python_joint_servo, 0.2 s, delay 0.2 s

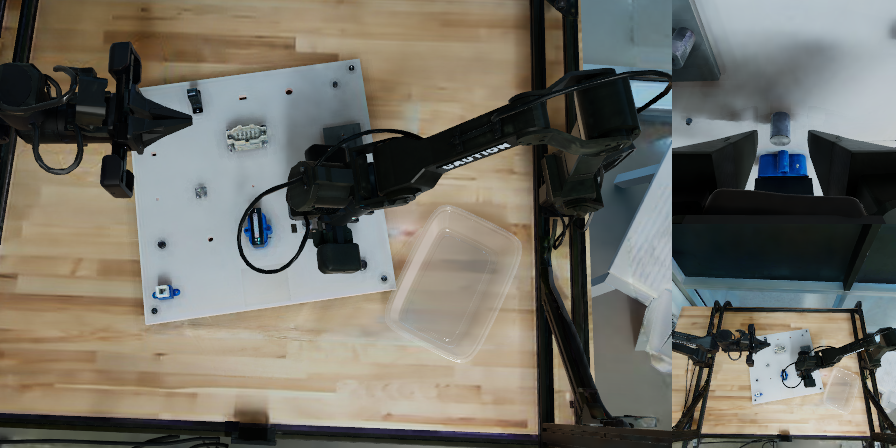R joints 8 99 54 -16 0 0, 389 56 55, 48 7 -87, -14 99 0, 37. Camera 342 327 1142, 1 -24 -97, -100 -2 0
arm.servo_j([0.142, 1.734, 0.948, -0.282, -0.001, 0.000])
arm.gripper.move(0.037)

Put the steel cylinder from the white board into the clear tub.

arm.servo_j([0.145, 1.743, 0.944, -0.268, 0.001, 0.001])
